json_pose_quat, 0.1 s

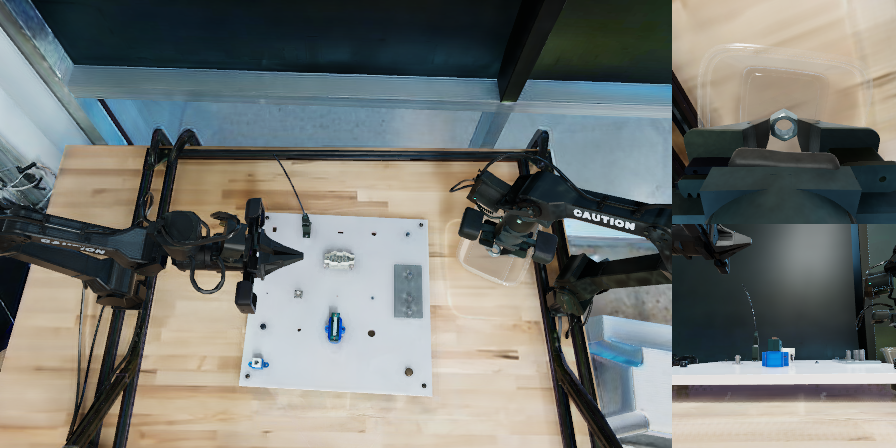R 138 -102 69, 2 0 -100, 94 -35 1, 23. Camera 473 291 1042, 0 -42 -91, -100 0 0
{"arm": {"position": [0.138, -0.102, 0.069], "rotation": [0.003, 0.822, 0.570, 0.008], "gripper": 0.023}}

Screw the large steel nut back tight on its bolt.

{"arm": {"position": [0.151, -0.086, 0.098], "rotation": [0.002, 0.786, 0.618, 0.008], "gripper": 0.000}}
